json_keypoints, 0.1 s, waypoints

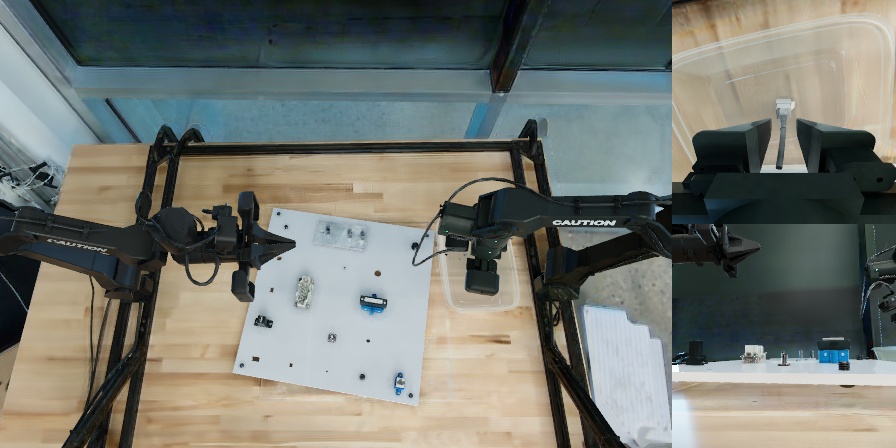R 167 -44 70, -2 0 -100, 18 98 0, 25. Camera 438 296 1039, 3 -40 -91, -100 -1 -3
{"arm": {"points": [169.3, -44.8, 190.1, 162.8, -66.5, 70.1, 170.8, -22.1, 70.1]}}

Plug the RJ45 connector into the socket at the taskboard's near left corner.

{"arm": {"points": [167.8, -44.4, 180.5, 162.0, -65.6, 60.5, 169.7, -22.6, 60.5]}}
